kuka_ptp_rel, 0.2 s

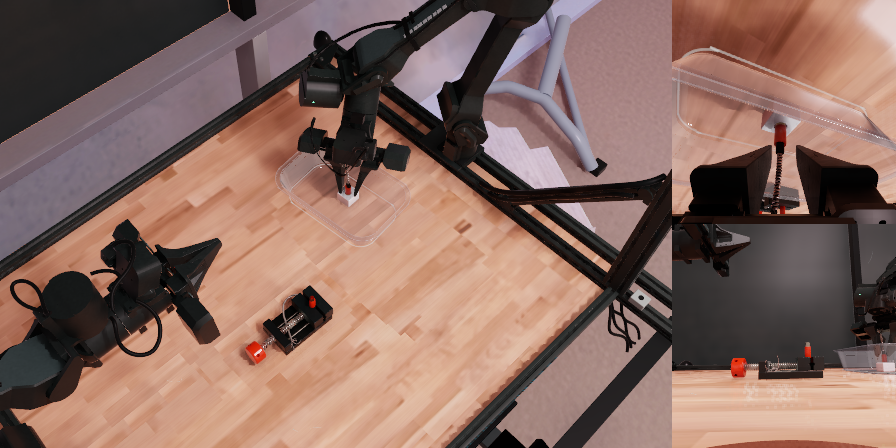R joints -36 75 34 -36 -28 -65, 226 -64 47, 42 27 -87, -54 84 0, 22. Camera 762 478 1064, -38 -41 -83, -73 68 0

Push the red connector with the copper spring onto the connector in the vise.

PTP_REL {A1 0.01, A2 -0.02, A3 0.00, A4 -0.08, A5 -0.02, A6 -0.13}
GRIP(22.0)
